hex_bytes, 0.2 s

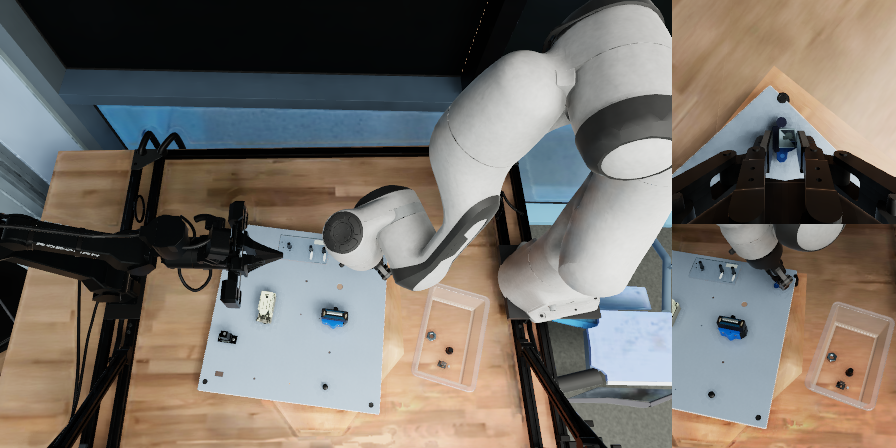R 96 1014 353, 24 95 20, 63 0 -77, 22. Camera 1070, 1 92 40, 100 -1 0

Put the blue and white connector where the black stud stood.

80D8128167F580A801916
